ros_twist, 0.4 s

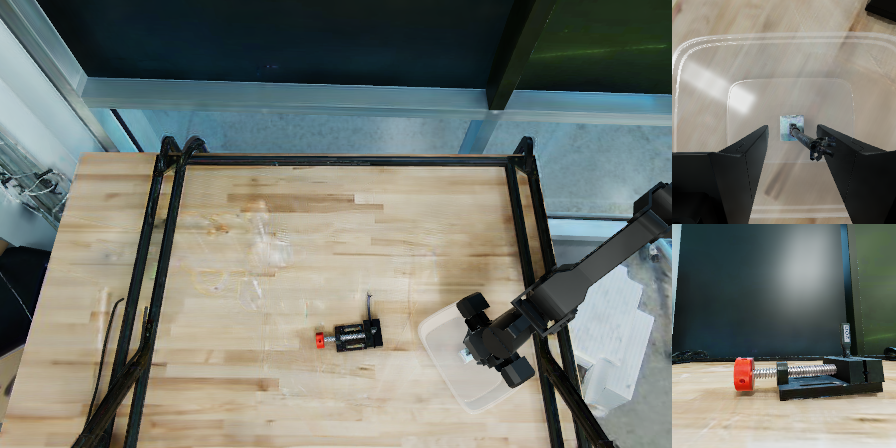R 185 127 57, 34 19 -92, 48 -88 0, 44. Camera 469 306 1045, 1 -43 -90, -100 -2 0

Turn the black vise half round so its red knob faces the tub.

twist: {linear: {x: 0.004, y: 0.004, z: 0.143}, angular: {x: 0.00, y: 0.00, z: 0.00}}
gripper: {position: 0.044}
